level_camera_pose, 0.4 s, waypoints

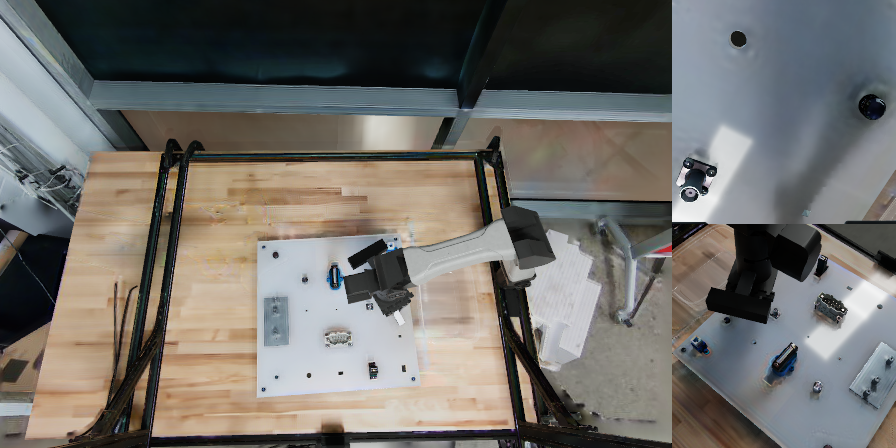R 160 992 175, 8 100 5, 87 -9 49, 13. Camera 1065, 2 93 37, 100 -2 0
R540748294508600505587491549013

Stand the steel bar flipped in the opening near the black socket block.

R540743287488596527570489571000
